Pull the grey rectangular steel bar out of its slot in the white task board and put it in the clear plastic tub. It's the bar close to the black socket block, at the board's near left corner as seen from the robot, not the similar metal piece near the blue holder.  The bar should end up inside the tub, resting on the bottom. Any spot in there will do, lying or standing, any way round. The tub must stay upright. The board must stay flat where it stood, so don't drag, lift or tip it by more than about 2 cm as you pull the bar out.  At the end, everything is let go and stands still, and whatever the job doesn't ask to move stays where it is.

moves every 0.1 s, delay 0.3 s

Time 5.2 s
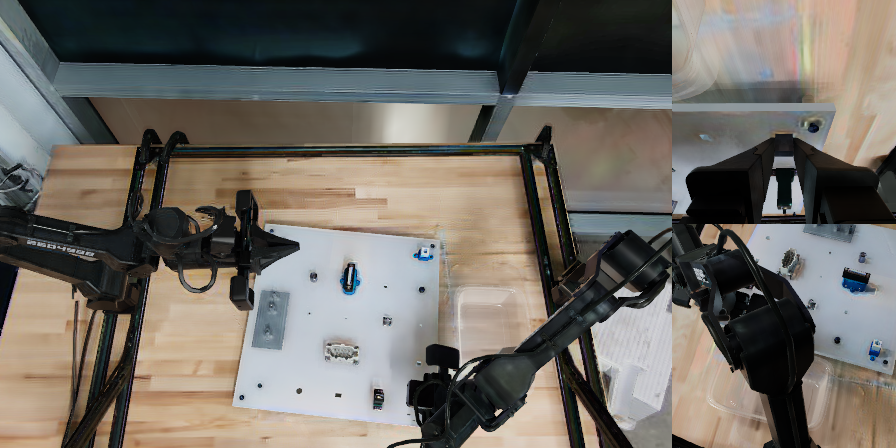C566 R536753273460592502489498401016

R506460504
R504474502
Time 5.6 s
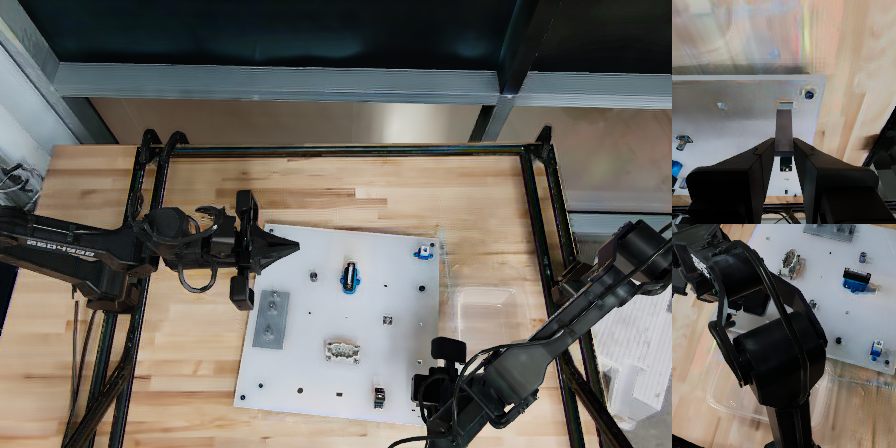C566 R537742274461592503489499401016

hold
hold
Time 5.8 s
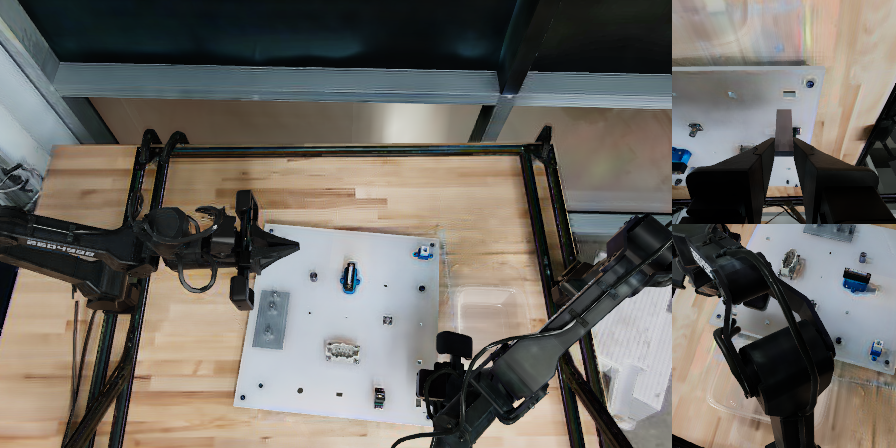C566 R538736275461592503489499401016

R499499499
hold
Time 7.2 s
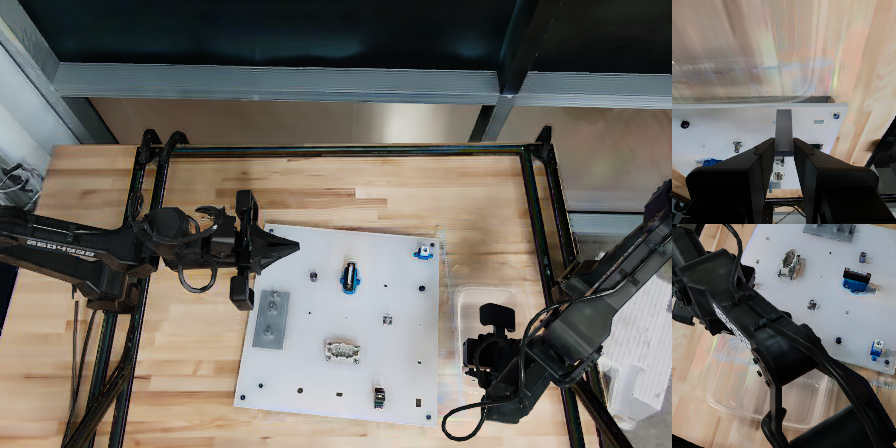C566 R557733286460592503489498401016

R518517511
R513523508
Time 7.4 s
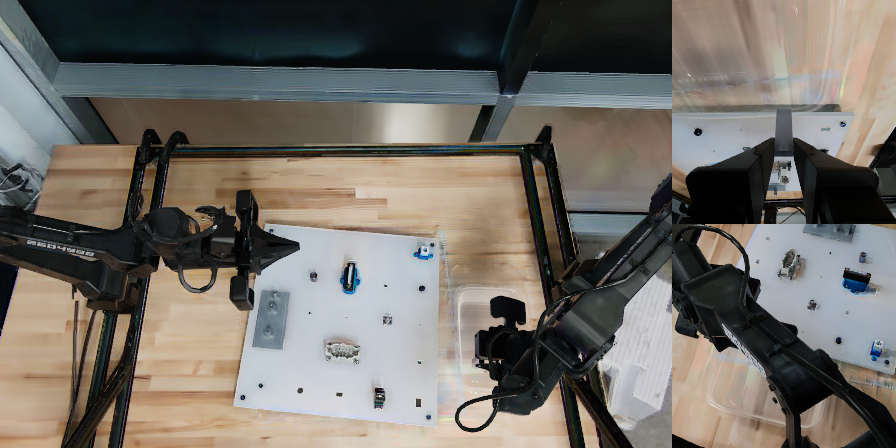C566 R563734290460592503489498401016

R511524506
R507517504
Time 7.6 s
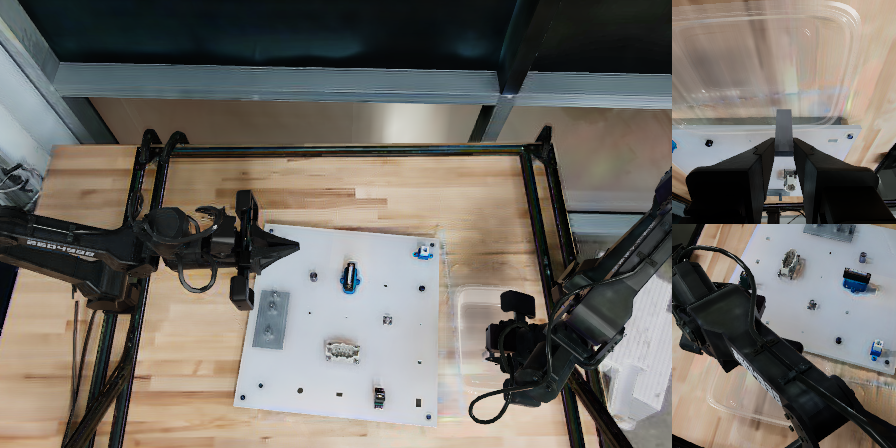C566 R568737293460592503489498401016

R504514503
R501513502
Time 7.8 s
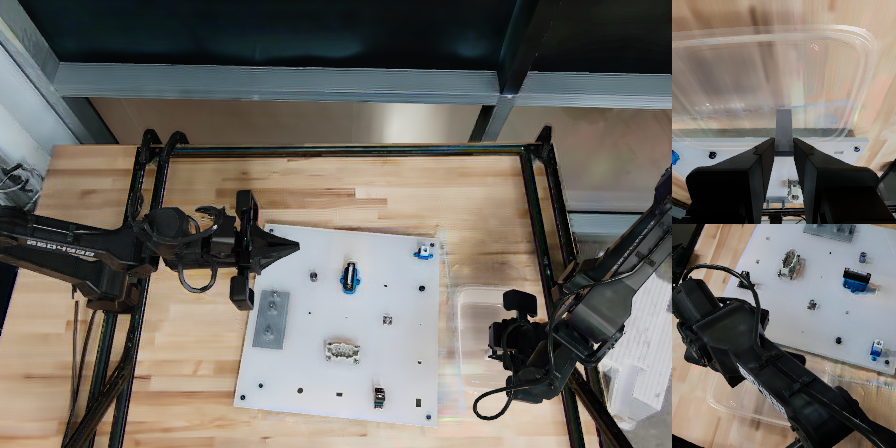C566 R571742294460592503489498401016

R501511501
R501509500
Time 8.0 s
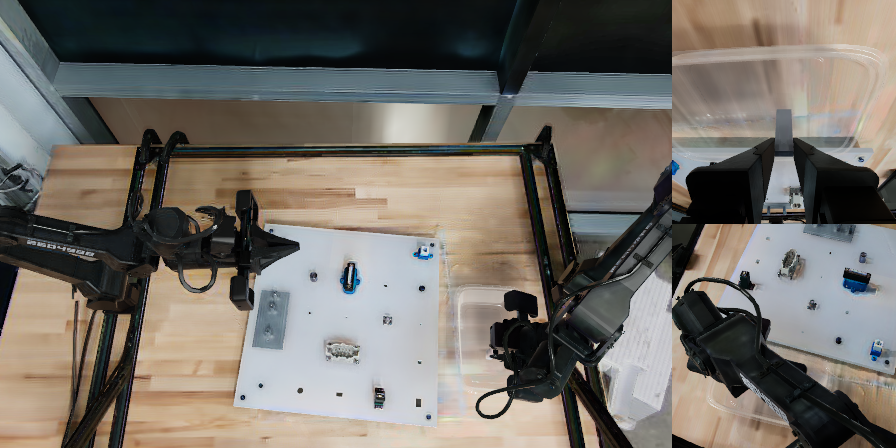C566 R572745295460592503489498401016

R501508500
R500507501
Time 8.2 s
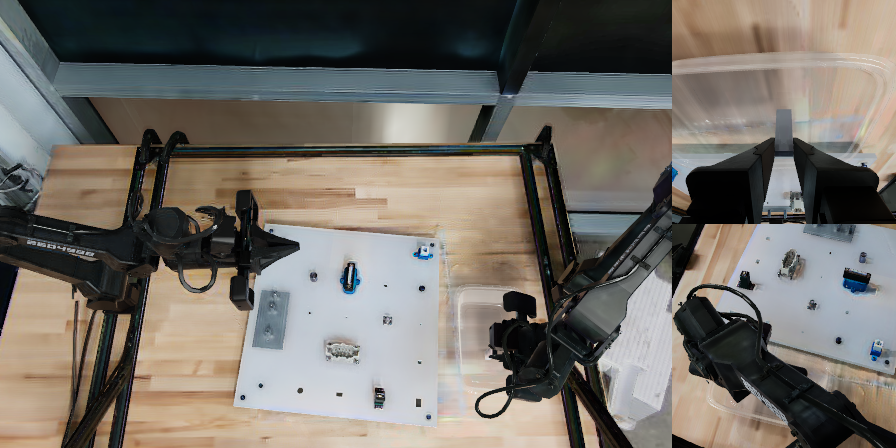C566 R572747295460592503489498401016

R500504501
R500504500
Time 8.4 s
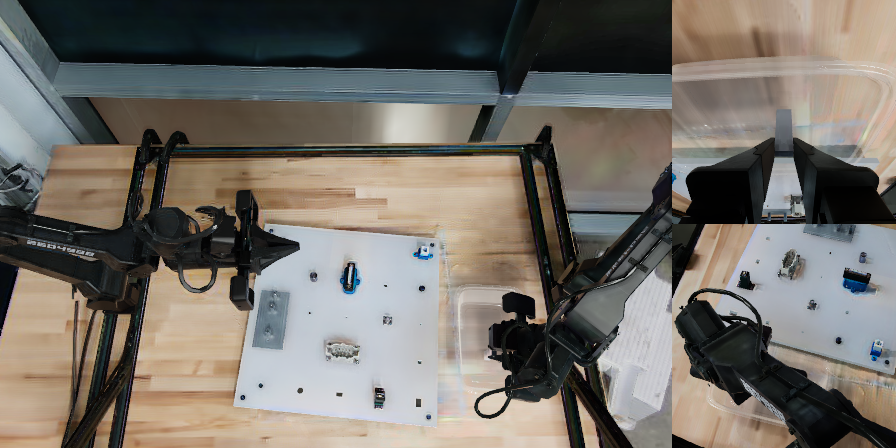C566 R572749295460592503489498401016

R500505500
R500506500
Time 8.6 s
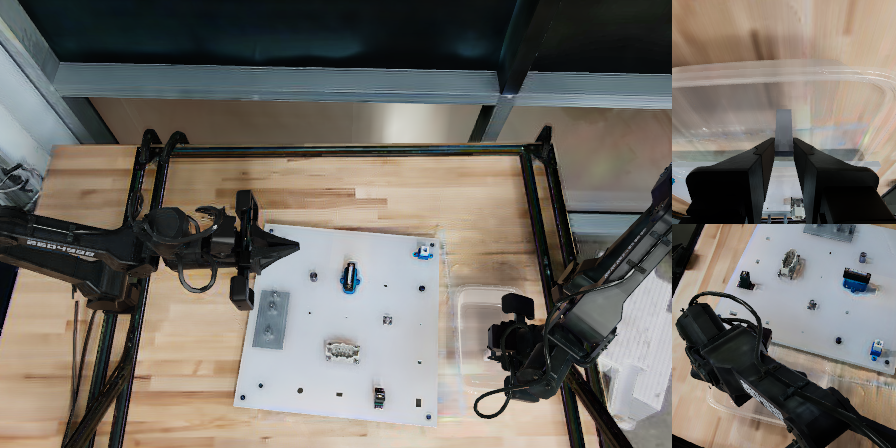C566 R572750295460592503489498401016

R500504500
hold
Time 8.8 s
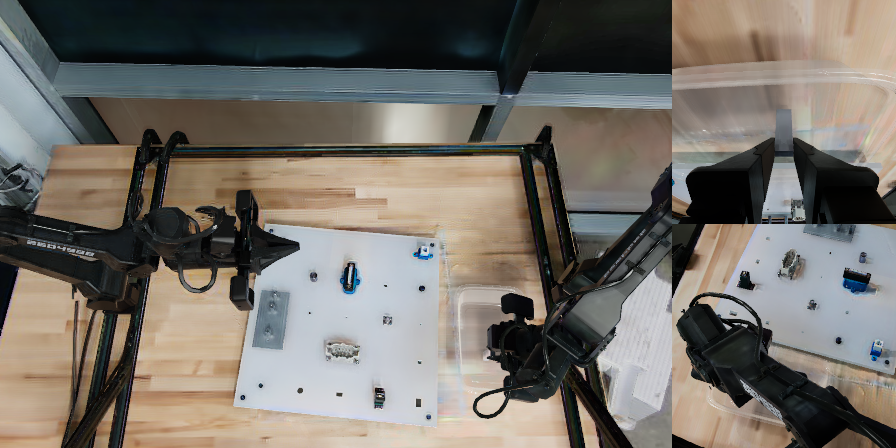C566 R572751295460592503489498401016

hold
hold
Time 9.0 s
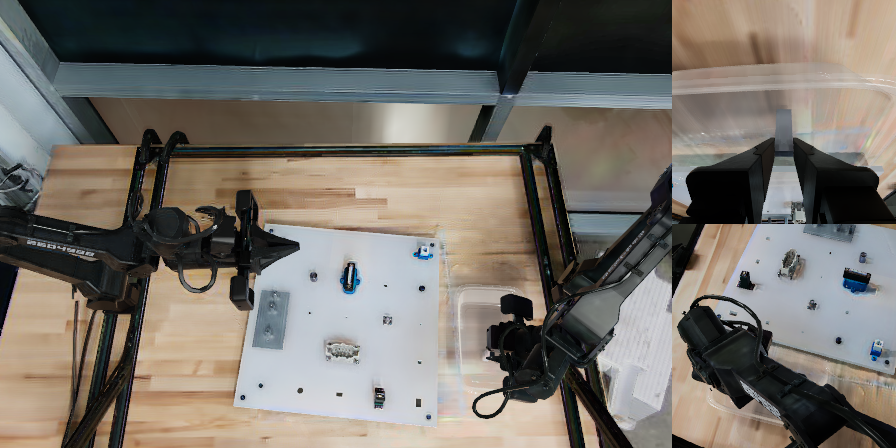C566 R572752295460592503489498401016

R500500500501500501521
R500500501501500501521
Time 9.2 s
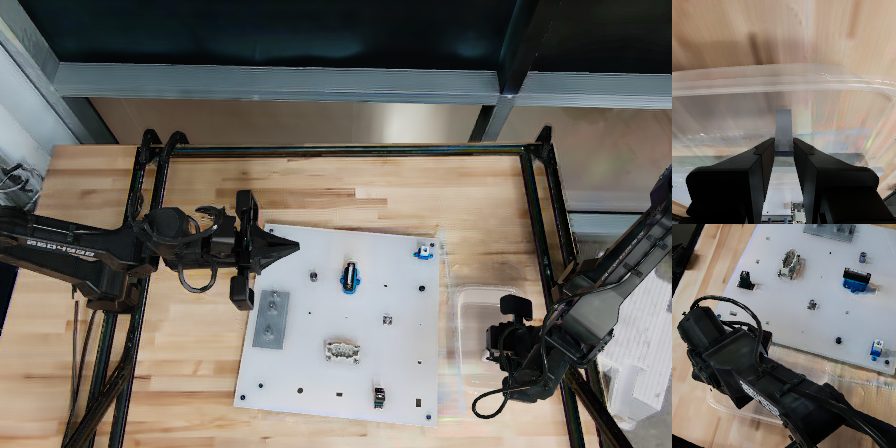C566 R572752295460592503489498401016

R500490501501500501518
R500480500
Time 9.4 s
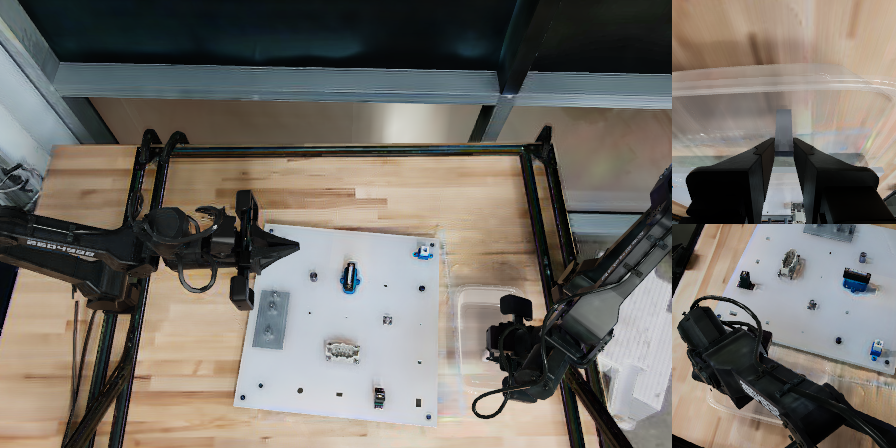C566 R572752295460592503489498401017

R500468499
R500462500
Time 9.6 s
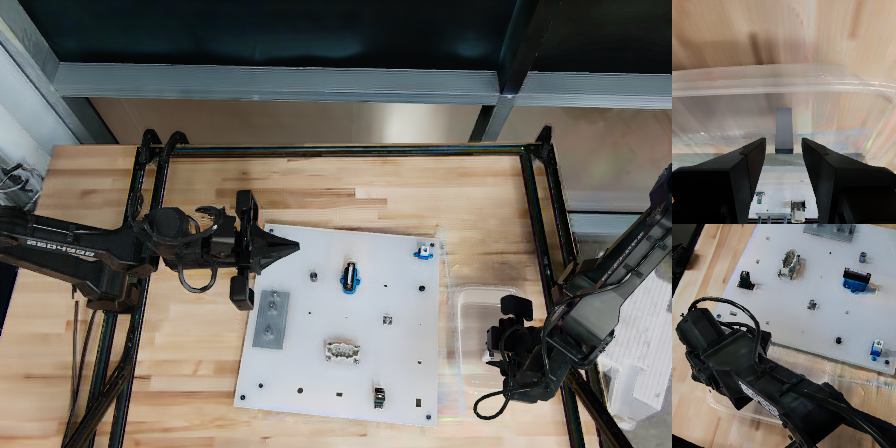C566 R572752295459591503489498401034

R500459499
R500459500
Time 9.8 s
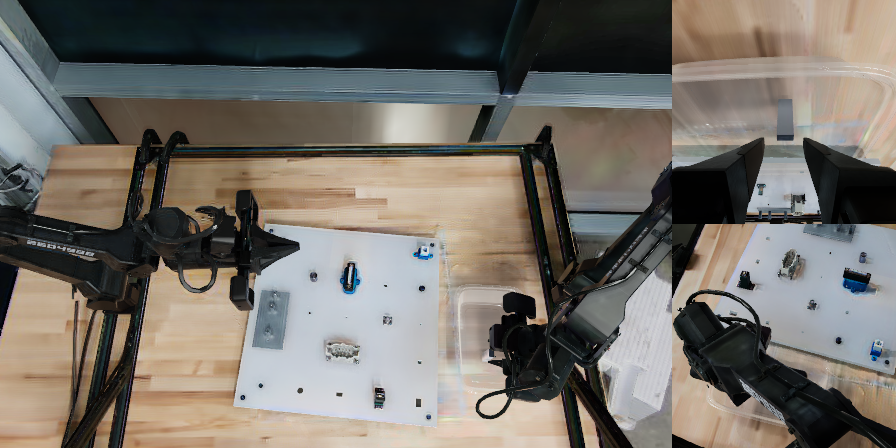C566 R572747295459591504489499401036

R500476500
R500492500
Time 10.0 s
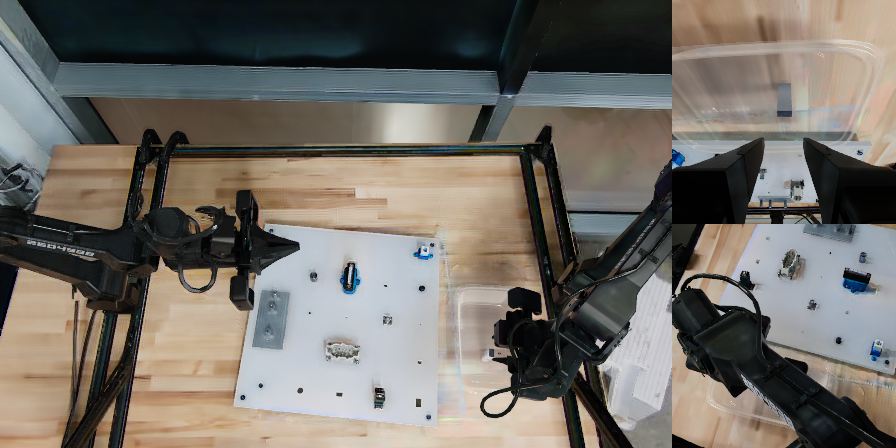C566 R572739295459591504489499401036

hold
hold
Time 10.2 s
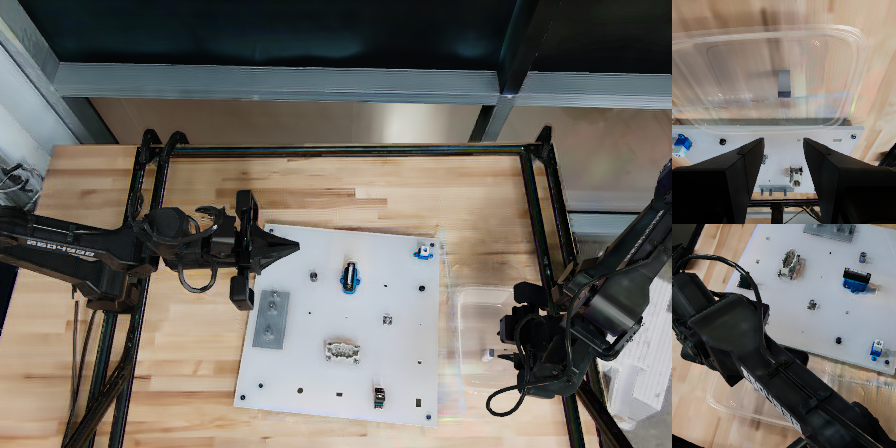C566 R572733295459591504489499401036

hold
hold
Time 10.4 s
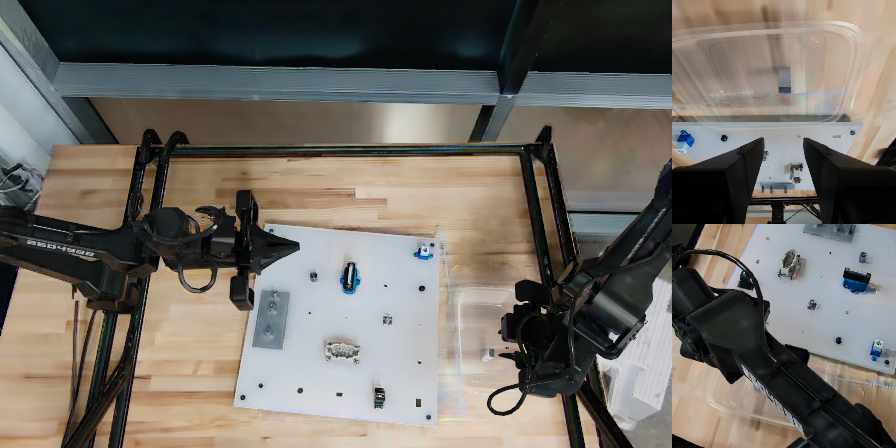C566 R572731295459591504489499401036

hold
hold
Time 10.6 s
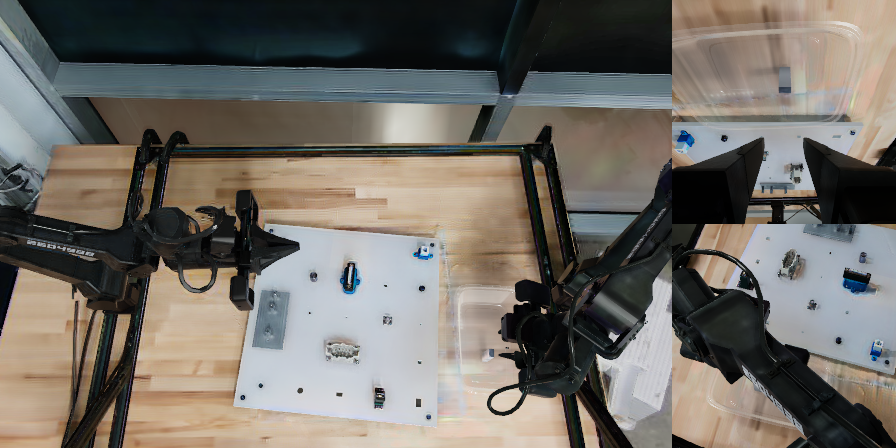C566 R572731295459591504489499401036

hold
hold
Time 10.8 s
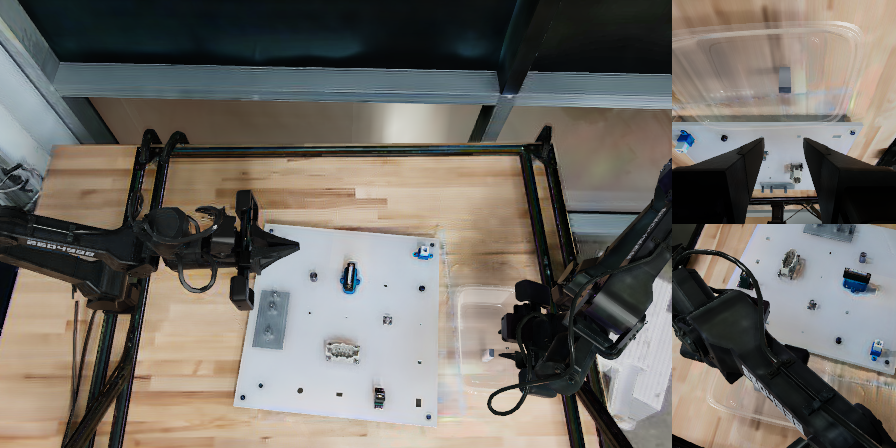C566 R572731295459591504489499401036

hold
hold
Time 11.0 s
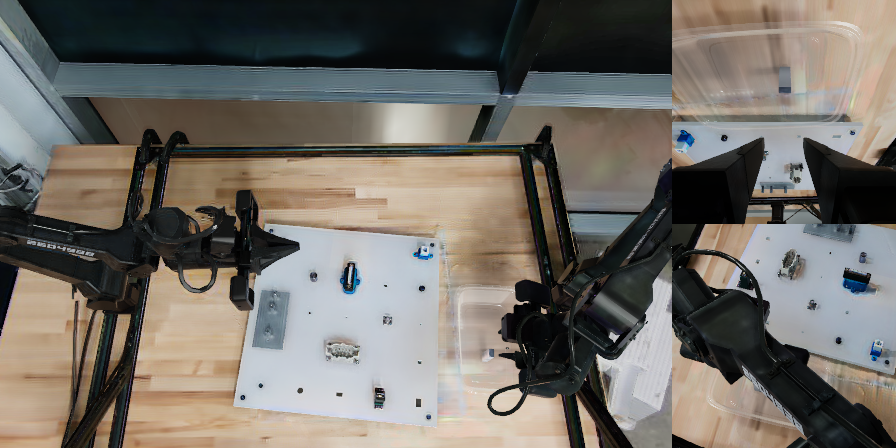C566 R572731295459591504489499401036

hold
hold
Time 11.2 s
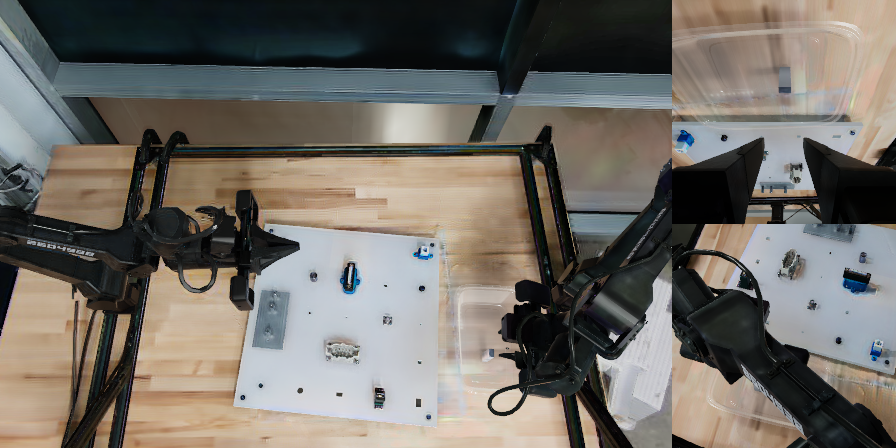C566 R572731295459591504489499401036

hold
hold
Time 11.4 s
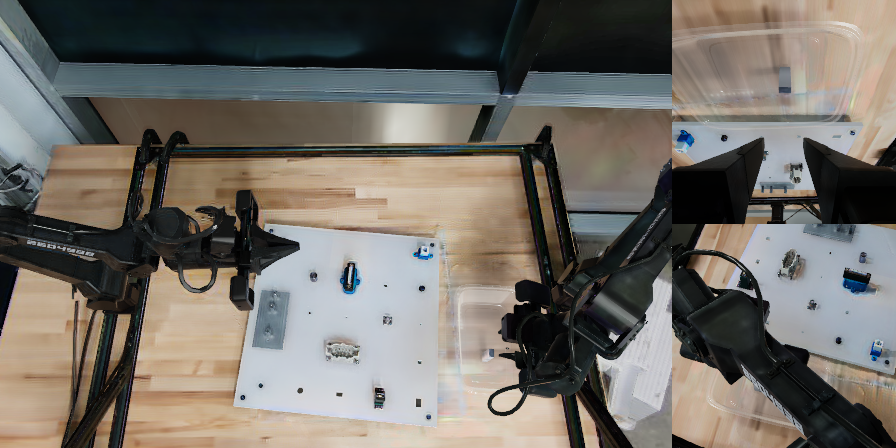C566 R572731295459591504489499401036

done
